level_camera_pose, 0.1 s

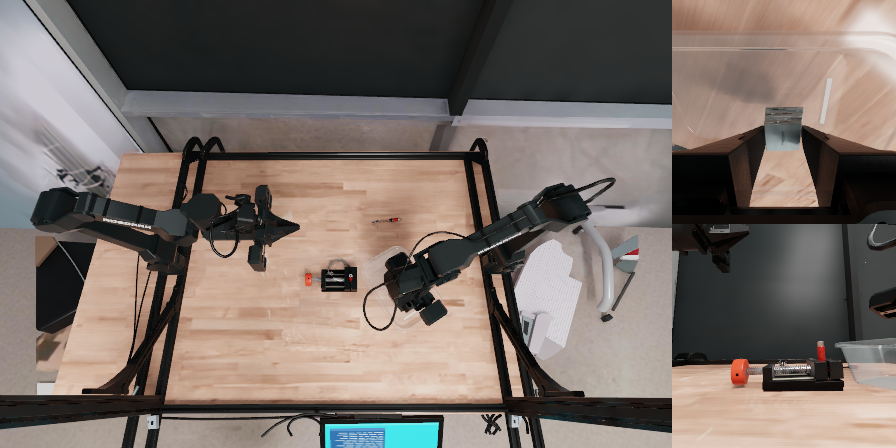R 187 978 238, -18 98 -10, 52 1 -85, 29. Camera 1028, 0 91 42, 100 0 0
R547745310482598490552501415029

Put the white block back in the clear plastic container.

R547747310482598490552500414000
